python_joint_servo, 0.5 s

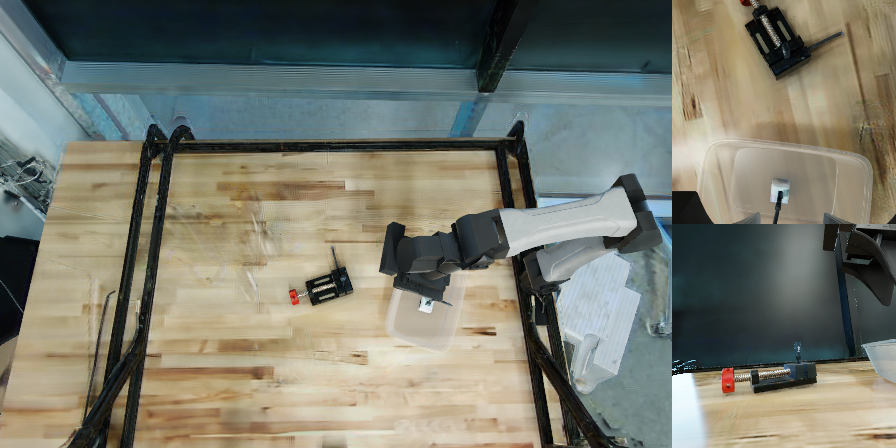R joints 7 83 71 -60 6 19, 276 31 141, 33 -6 -94, -22 -98 -1, 53. Camera 467 282 1073, -1 -38 -93, -100 1 1
arm.servo_j([0.124, 1.445, 1.240, -1.041, 0.101, 0.327])
arm.gripper.move(0.053)

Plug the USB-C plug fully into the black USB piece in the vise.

arm.servo_j([0.142, 1.524, 1.219, -1.078, 0.094, 0.406])
arm.gripper.move(0.054)
